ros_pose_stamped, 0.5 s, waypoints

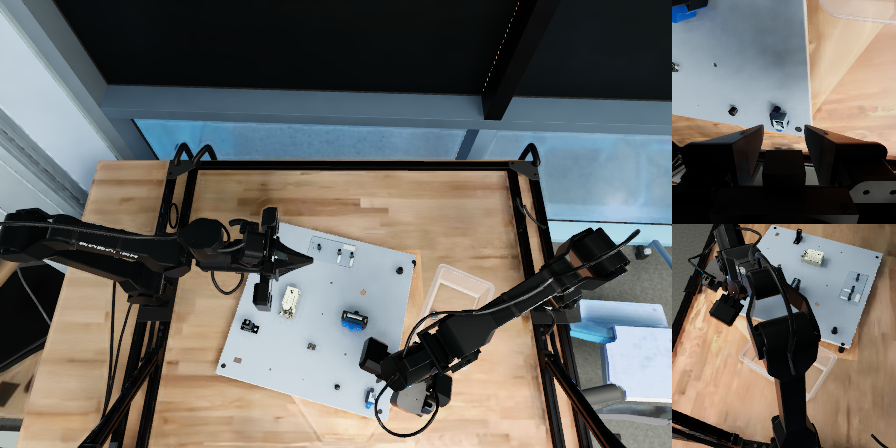R 374 202 84, 40 22 -89, -89 35 -31, 40. Camera 470 309 1046, 2 -43 -90, -100 -2 -1
pose: {position: {x: 0.3735, y: 0.2018, z: 0.0844}, orientation: {x: -0.571, y: 0.787, z: -0.030, w: 0.229}}
gripper: {position: 0.0400}

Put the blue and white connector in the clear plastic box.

pose: {position: {x: 0.3733, y: 0.2097, z: 0.0789}, orientation: {x: -0.595, y: 0.777, z: -0.028, w: 0.206}}
gripper: {position: 0.0402}
